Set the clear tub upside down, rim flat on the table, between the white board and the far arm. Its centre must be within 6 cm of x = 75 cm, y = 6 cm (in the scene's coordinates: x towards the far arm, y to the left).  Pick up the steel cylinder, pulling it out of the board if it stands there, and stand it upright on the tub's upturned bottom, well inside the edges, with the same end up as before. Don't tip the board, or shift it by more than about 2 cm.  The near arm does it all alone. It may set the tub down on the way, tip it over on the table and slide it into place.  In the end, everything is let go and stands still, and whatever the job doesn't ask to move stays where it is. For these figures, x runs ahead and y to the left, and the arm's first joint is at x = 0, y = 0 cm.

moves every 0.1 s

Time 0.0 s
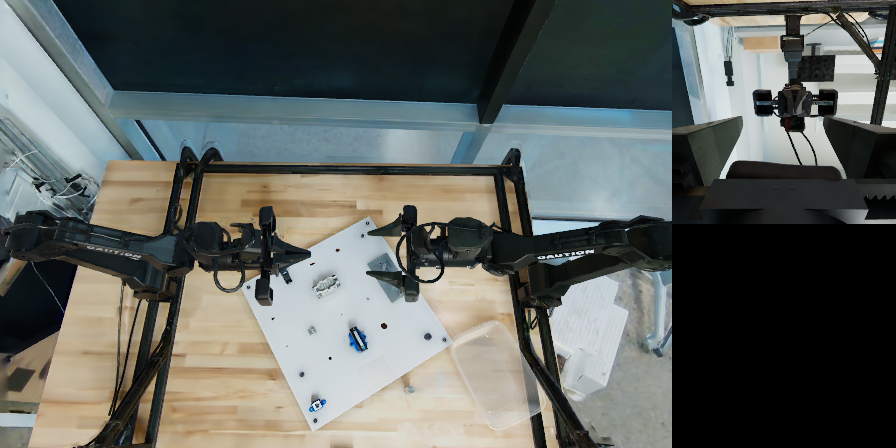C566 R517698320401510505495497400080

R507506490501500495500
R514510480502499491500
R518516474503499488493
R519518473504499487493
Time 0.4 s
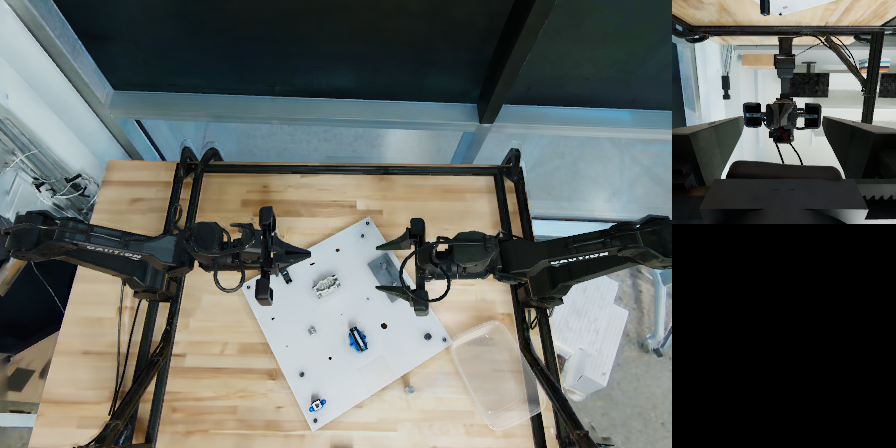C566 R523702312403522504496501400076

R518516475504499488495
R518515476503499488495
R519515475503499487495
R519515475503498488500
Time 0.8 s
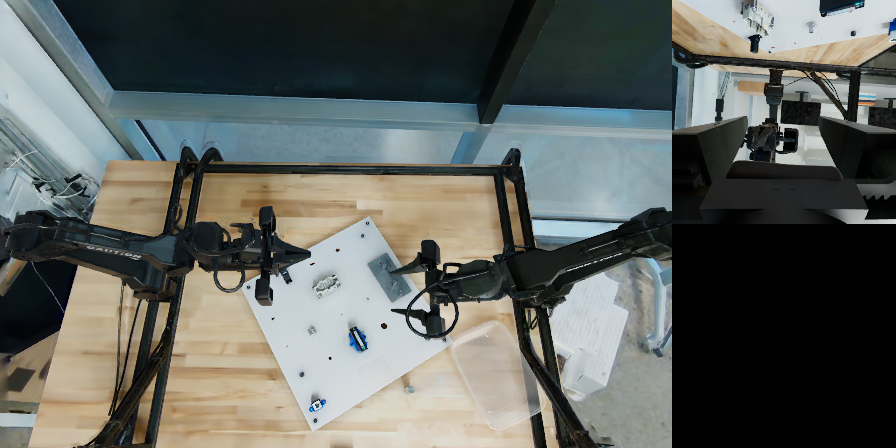C566 R529708302407537504498506400070

R519514475503498488495
R519514474503499488495
R518513475503499488500
R519514476503499487495
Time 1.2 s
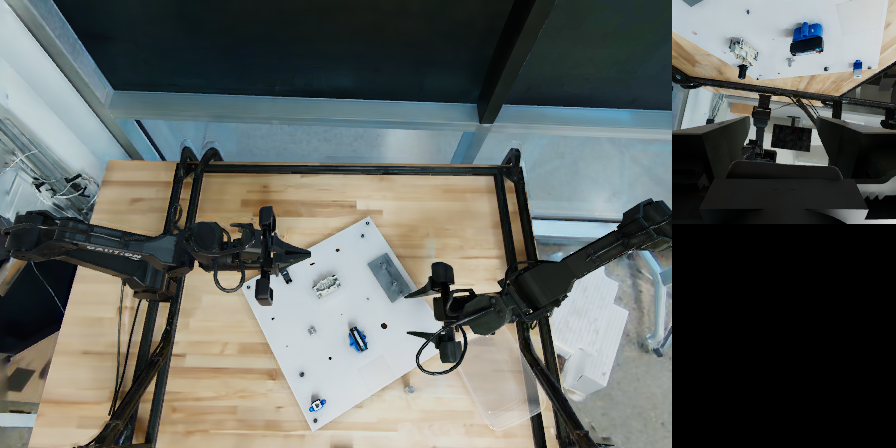C566 R537714291416554504503512401065

R520513475503499487495
R520513475503499488500
R520512476504499488495
R521512475504499487495
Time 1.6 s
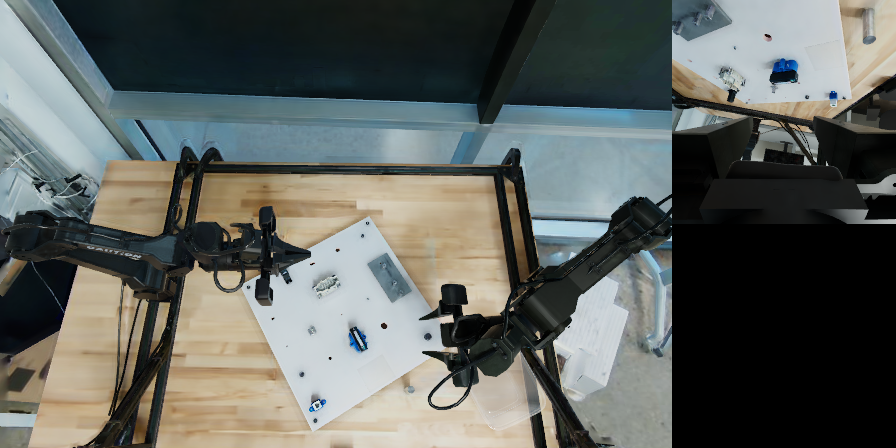C566 R544718282425565506506515401060

R520511475504498488500
R521511476504499488495
R523512475504499488495
R523511475504499488500
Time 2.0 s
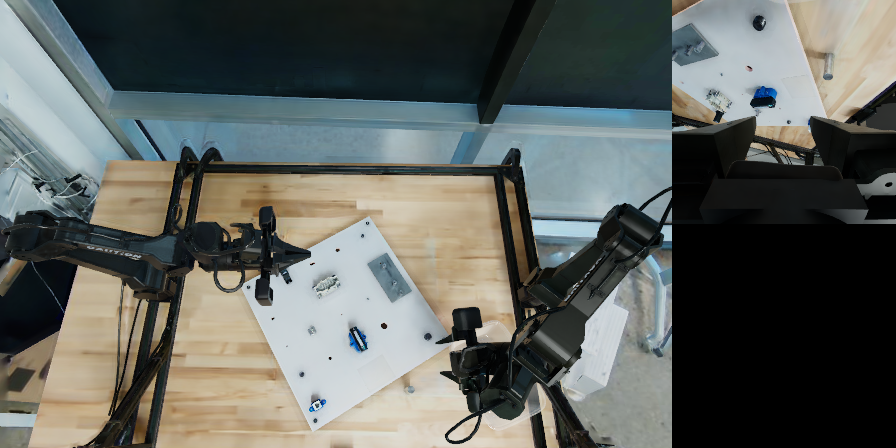C566 R554723270438578509511520403053

R523511476504499488495
R524511476504499488495
R525512475504499488500
R525512476504500488495
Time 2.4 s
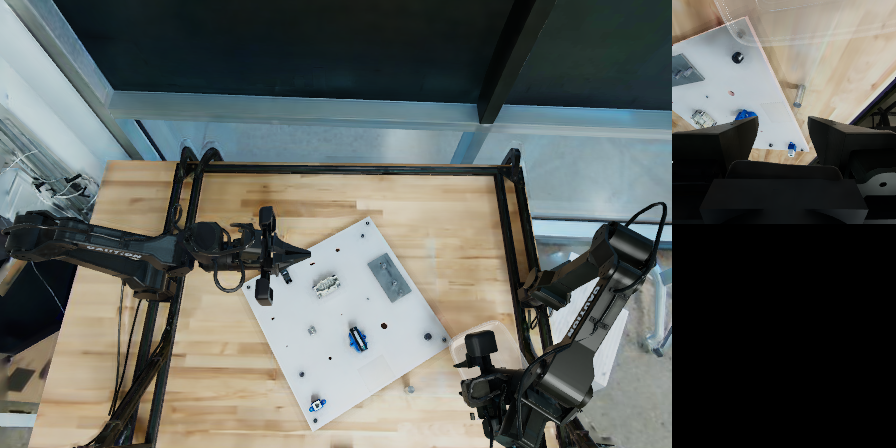C566 R563728261452587514516524404048

R526513476505500487500
R527513476505500487500
R516508486503499492500
R516508487503499493500
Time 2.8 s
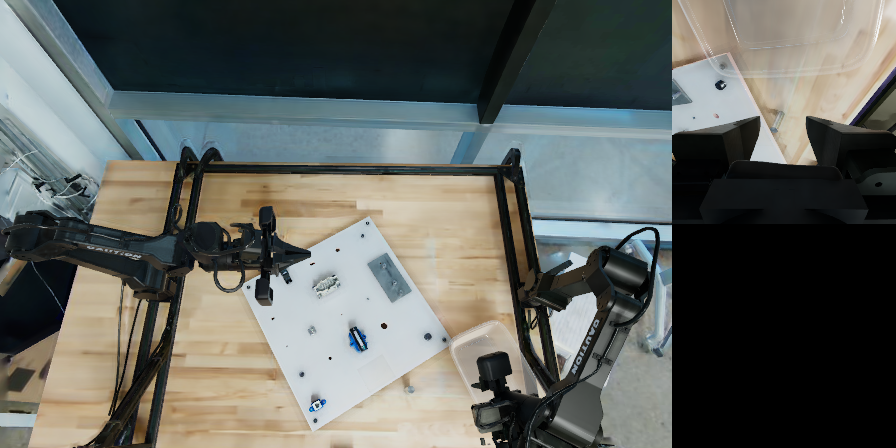C566 R571732253464591519519527405045

R521512482504500490500
R527514478505500488500
R525514481505500488500
R520512485505500490500
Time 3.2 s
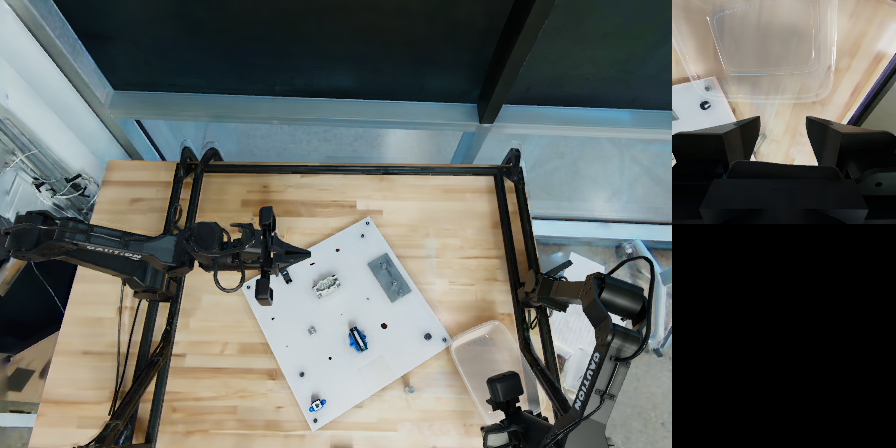C566 R580738245478594525524530407045

R517511488504500491500
R513508490503500493500
R509505493502500496500
R507505496503500496500
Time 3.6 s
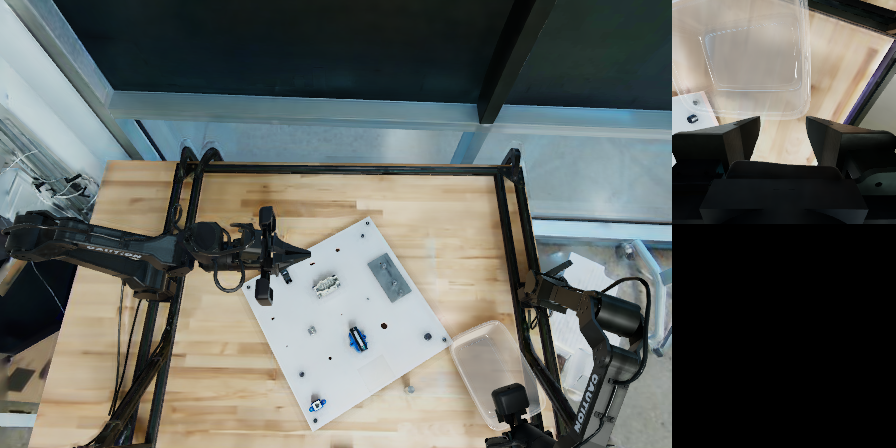C566 R584741242486595528526531409045

R506506497503500495500
R506505497503500495500
R505504497502500495500
R505504497502500496500
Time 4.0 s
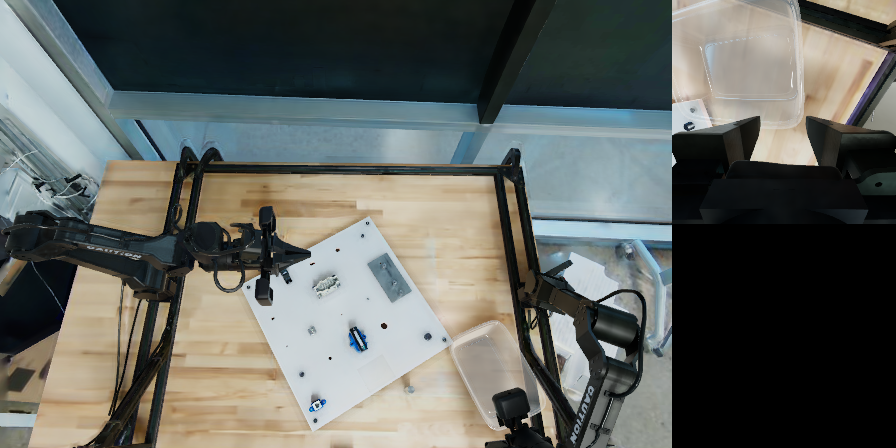C566 R586743241492594533527533410045

R505505497502500496500
R505505498502500496500
R503503498502500497500
R501501499
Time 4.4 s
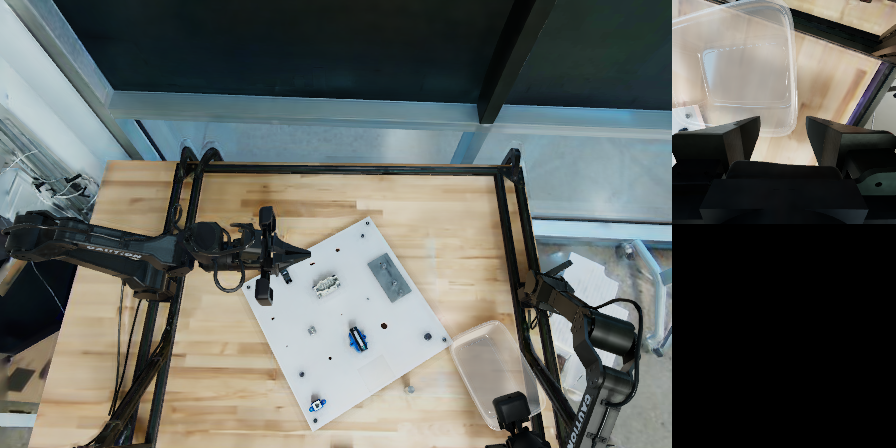C566 R588745240497594535529535411045

hold
hold
hold
R504508501501501495500
R509516502503502491500
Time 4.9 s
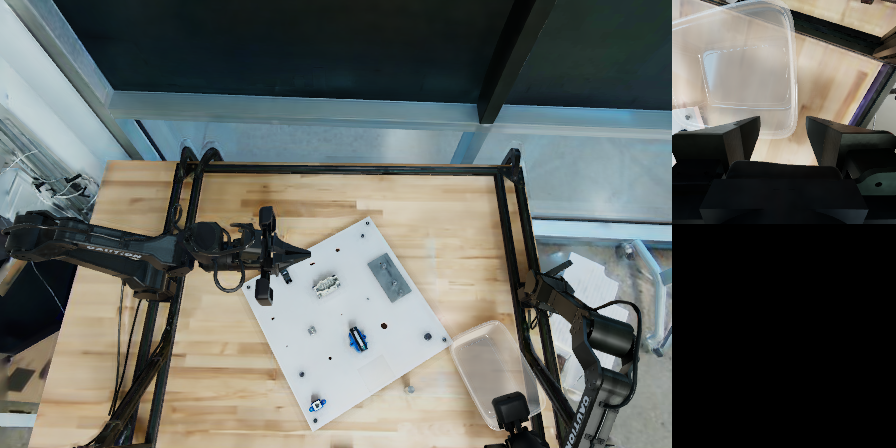C566 R589747240501593537529535411045

R512522504505503487500
R511523504505503486500
R508520504504504487492
R506517505504504490492
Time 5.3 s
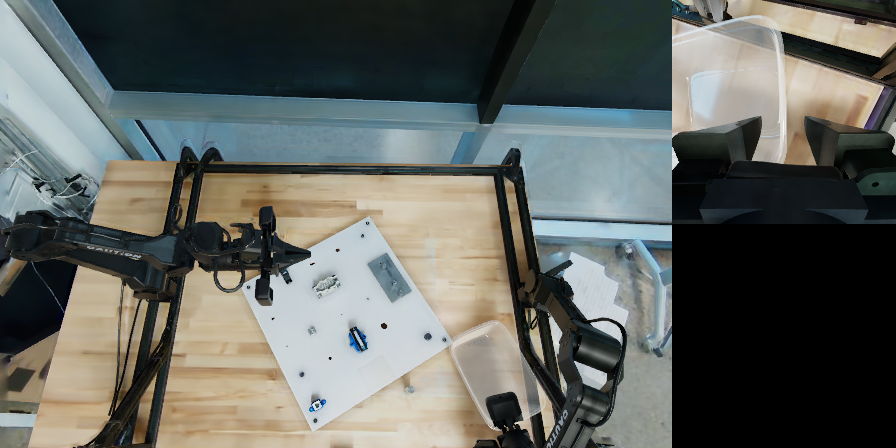C566 R593756242519589541531535411040

R503510503502502495460
R501504501500501498462
R500500499500500500475
R499500499500500500495
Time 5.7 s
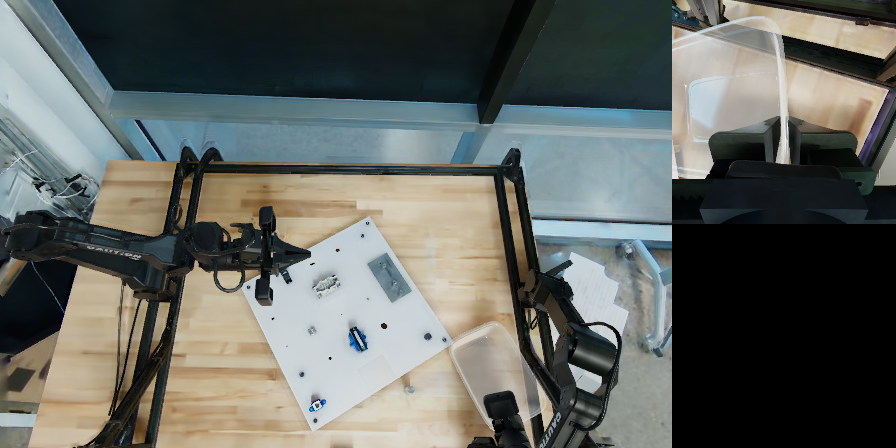C566 R593757243523588542530535411004

R499500499
hold
hold
R497496498499500503497
R494492496498500506497
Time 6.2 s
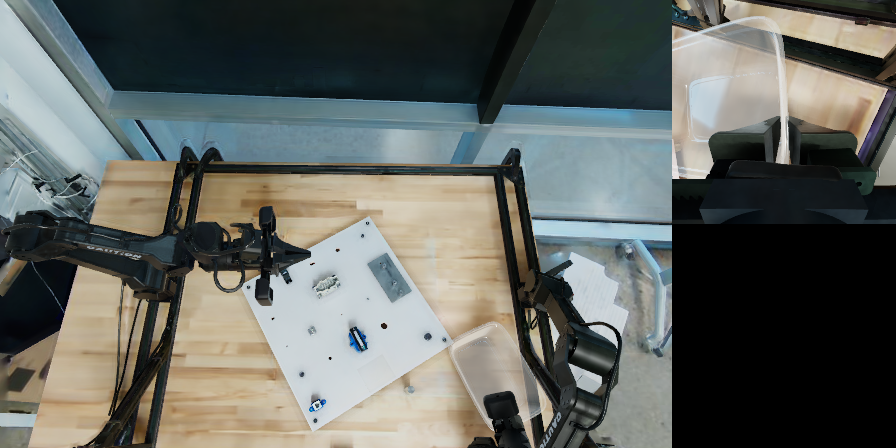C566 R593757242521588542530535411004

R488485493495499510497
R485479491493498512497
R484472490489498509497
R484469490488498506500
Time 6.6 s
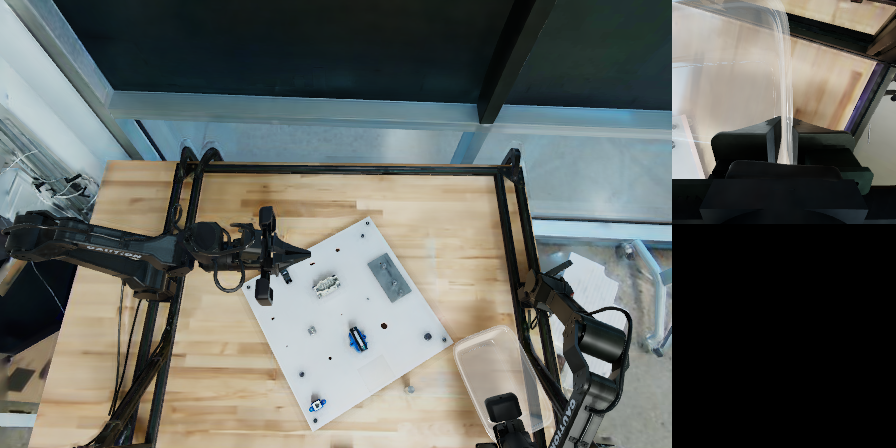C566 R588749239508593535528531409002

R487468493486500501500
R488469495486501498500
R494482498491501498499
R498494499497500499499
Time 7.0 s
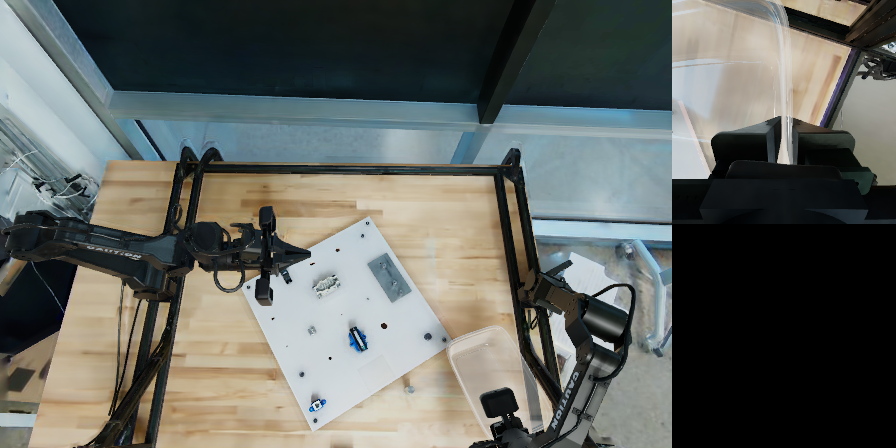C566 R583737237509598518527515405002

hold
hold
hold
hold
R497506505501505500499
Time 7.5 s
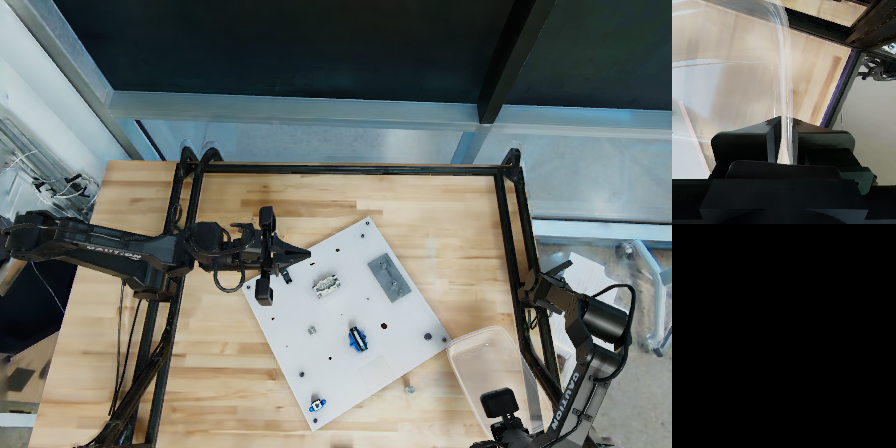C566 R583738238509598518527515405002

R494513510503510499499
R492519514505514498499
R491520515505516498499
R491522516505517498499
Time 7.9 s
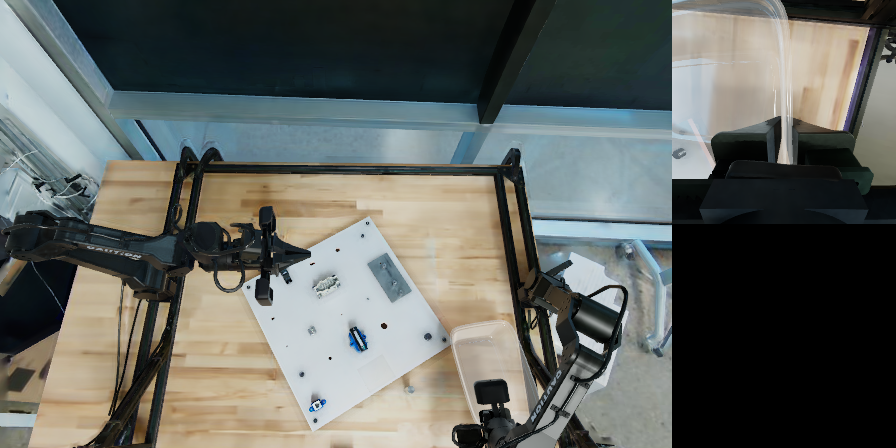C566 R579745243515596522508521403002

R491522516505517498499
R493524514504516498499
R495524512504515499499
R499525508503511499499
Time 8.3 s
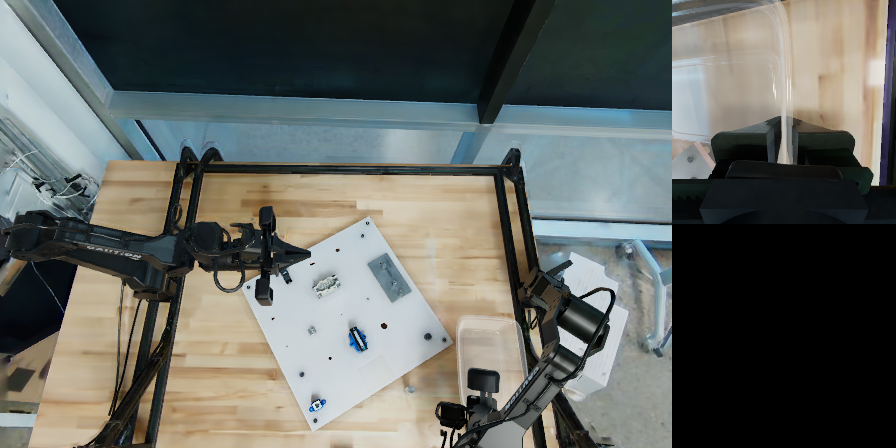C566 R576753249521595523489526404002

R502524504502507499499
R503515502501503499499
R501511501501502500499
R500512500
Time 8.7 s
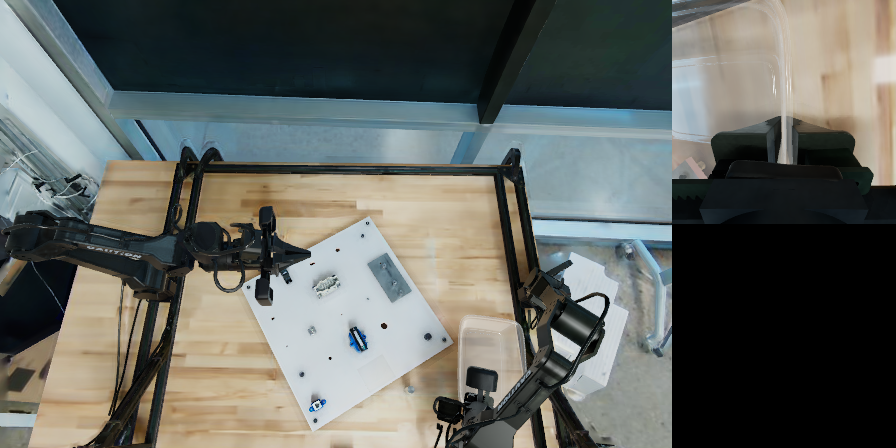C566 R576761251523594524483528406002

R501509501500501500514
R501503500500500500512
R500500499500500500509
hold
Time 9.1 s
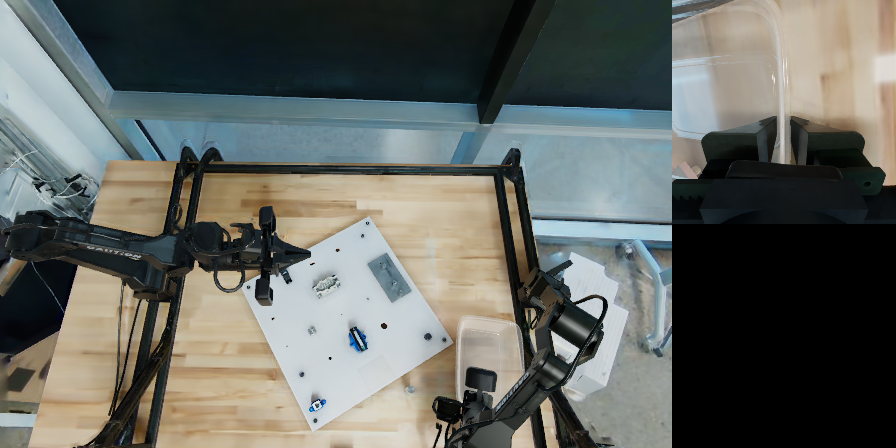C566 R576763251523594524483528406011

hold
hold
R501496499500501495514
R502492498501502491514
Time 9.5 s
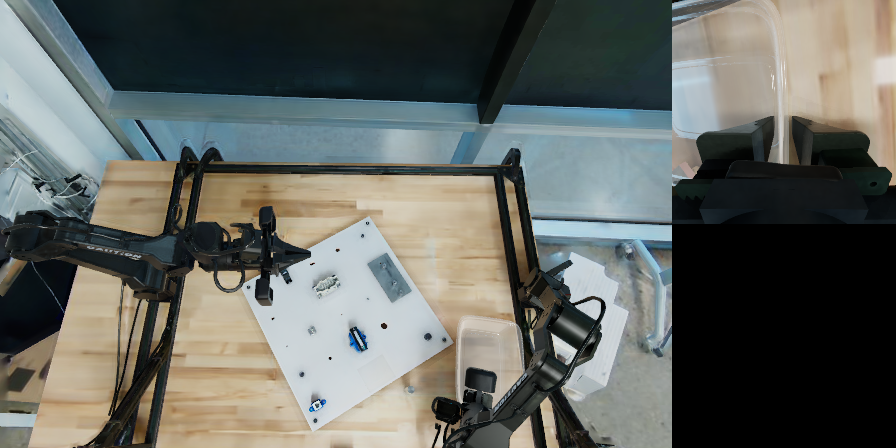C566 R576762250527593524482530406020

R501489497501504488516
R501489496501503486509
R501490497501503486506
R501490497501503488500
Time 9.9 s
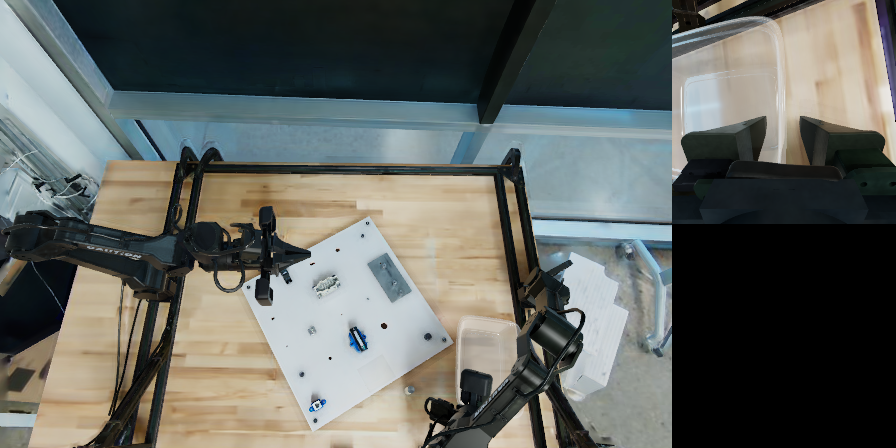C566 R576758249544586524484534407033

R501494498500502494500
R500498499
hold
hold
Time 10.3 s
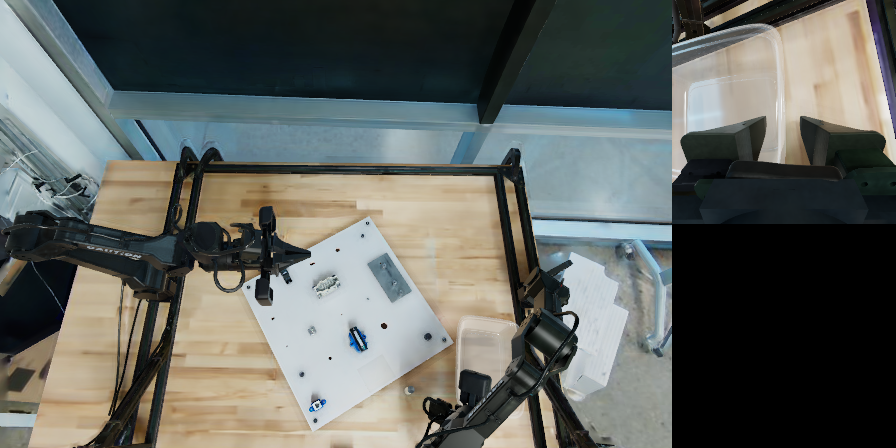C566 R576758249548585523483534408033

hold
R498500501500501500500
R495500501500502500500
R497500500500501500466
R499500499500501500466
R500500500500500500479
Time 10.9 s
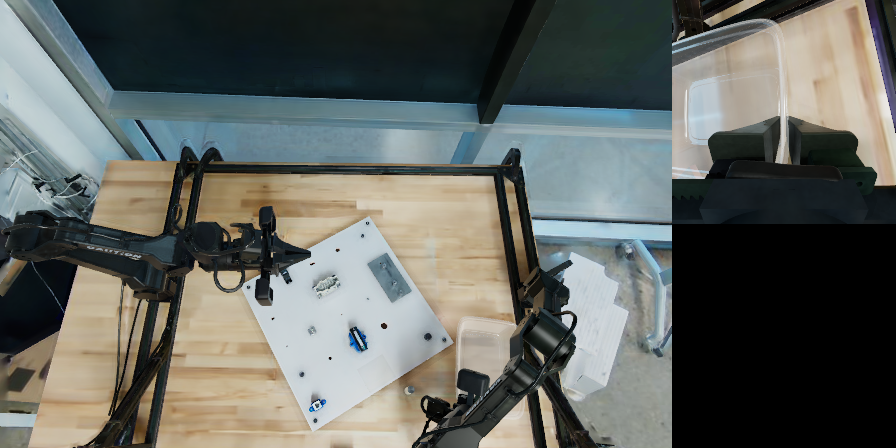C566 R575758249548585522482534408005

hold
hold
hold
R498491499498501503496
R496484500497502506496
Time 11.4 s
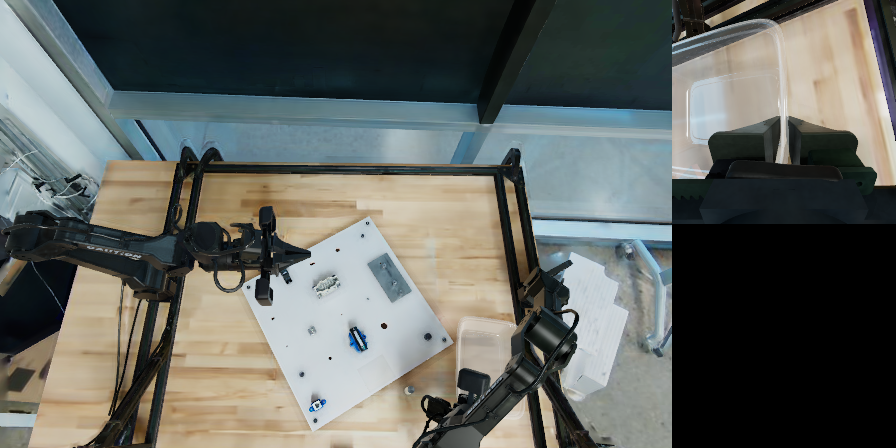C566 R575755249546586520481532407004

R493473498493504508496
R493467496490505508497
R493463493488504509497
R495463492487503509497
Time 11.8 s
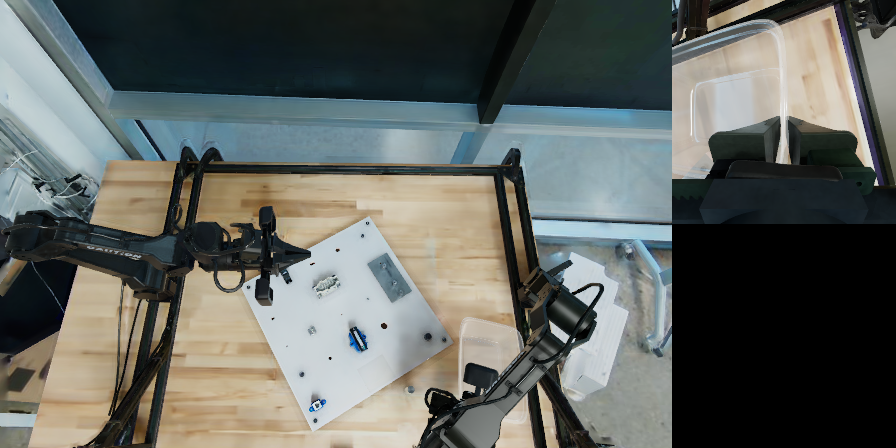C566 R571742247536593506472517405004

R497478495492502506497
R499493498497501502497
hold
hold
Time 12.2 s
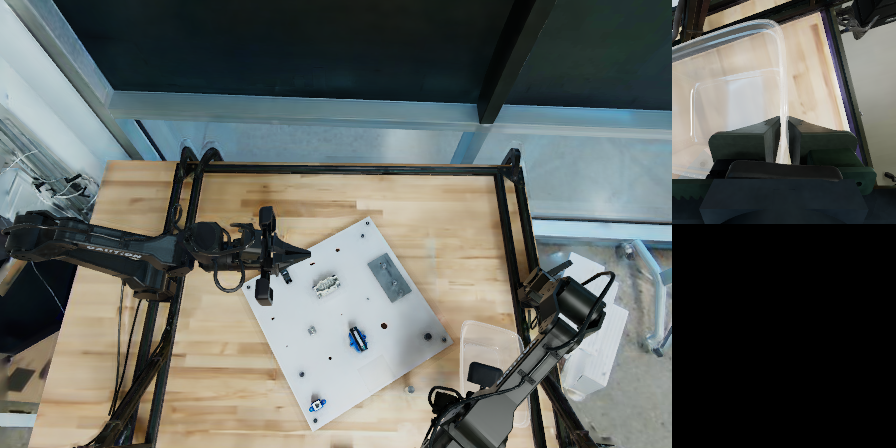C566 R571738246532595501471511405004

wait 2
R494493500500499506497
R489485501499498513497
R480479503498498518497
R474476507499498519497
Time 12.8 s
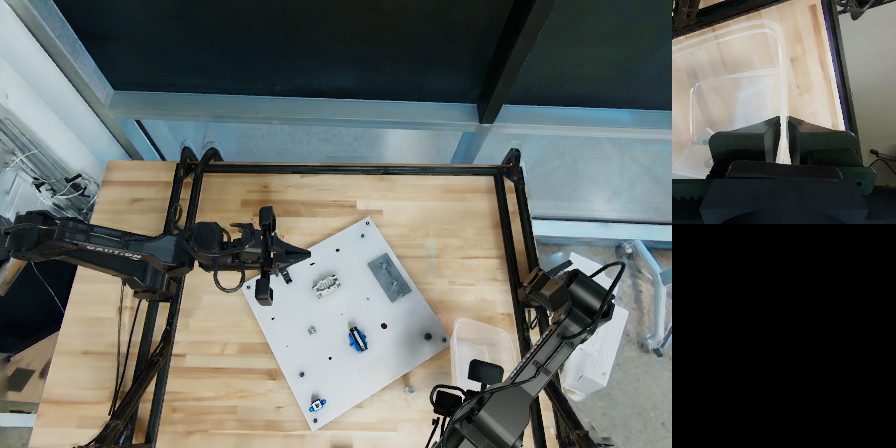C566 R566731247516599501472505404004

R466474509499498520497
R462473510499497520497
R462477510500497517497
R465481509500498514497
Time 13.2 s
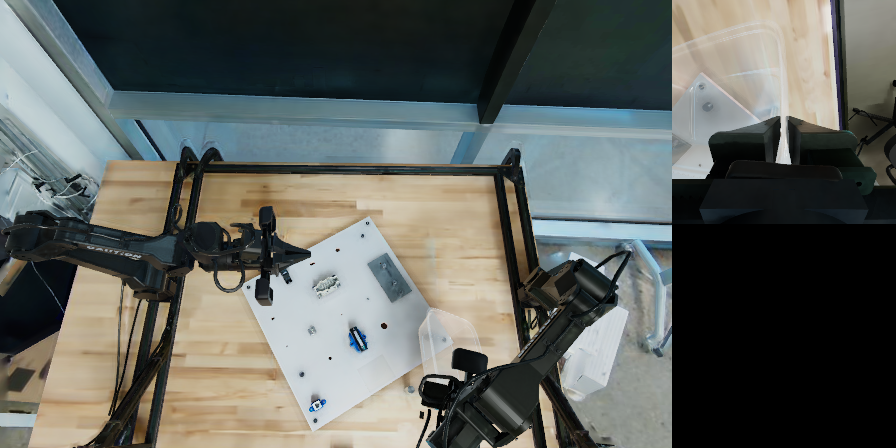C566 R552721251491600501475498403004

R467482509500498513497
R467484508500498513497
R466485507499497513497
R465486507499497513497
